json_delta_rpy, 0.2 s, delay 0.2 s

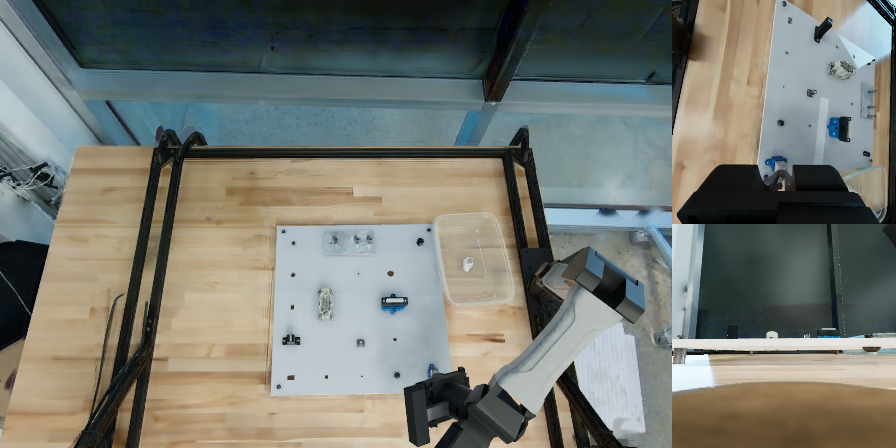R 272 201 86, 41 -33 -85, 11 -91 41, 7. Camera 485 283 1040, -1 -40 -92, -100 0 1

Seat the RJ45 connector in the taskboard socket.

{"arm": {"position": {"x": -1.3, "y": -0.7, "z": -1.3}, "rotation": {"roll": 4.0, "pitch": -3.0, "yaw": -0.5}, "grip": 0.00}}
